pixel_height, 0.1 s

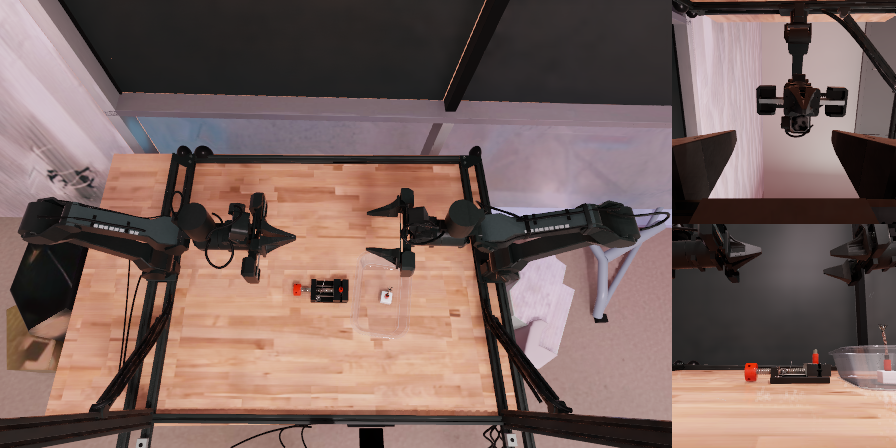R 112 777 329, -99 12 6, -6 1 -100, 80. Camera 1043, 4 91 40, 100 -4 0

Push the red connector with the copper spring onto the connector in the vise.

R374233263500499497500
